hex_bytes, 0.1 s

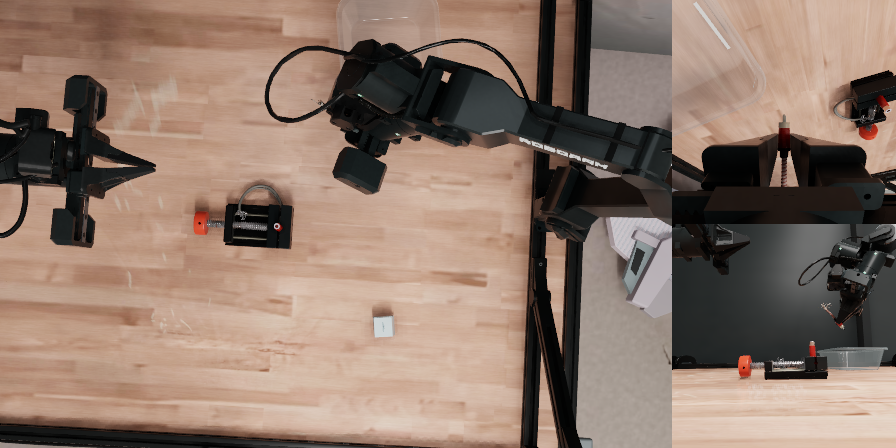R 16 927 203, -51 86 7, -33 -12 -94, 10. Camera 1054, 0 100 8, 100 0 0

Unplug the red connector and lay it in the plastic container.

80D7917ED81988083AFFF
